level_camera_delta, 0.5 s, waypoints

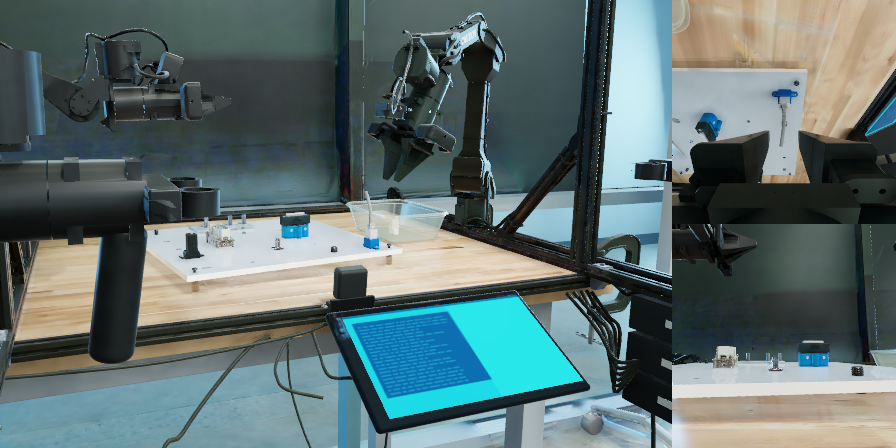R 102 110 1102, -39 90 -22, 50 1 -87, 29. Camera 266, 0 18 98, 100 -1 0

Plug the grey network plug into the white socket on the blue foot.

done
